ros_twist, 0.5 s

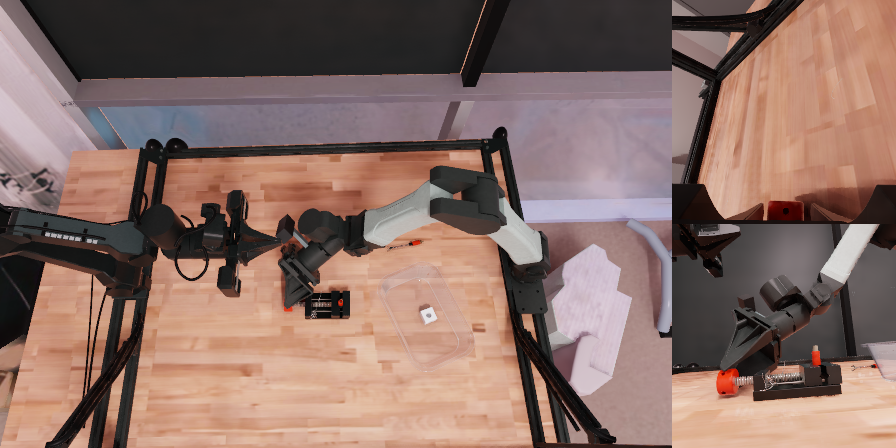R 538 55 26, 76 47 -45, 1 -70 -71, 41. Camera 448 340 1055, -2 -41 -91, -100 2 1

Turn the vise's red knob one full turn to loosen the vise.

twist: {linear: {x: -0.011, y: 0.020, z: 0.021}, angular: {x: -1.60, y: 0.08, z: 0.03}}
gripper: {position: 0.046}
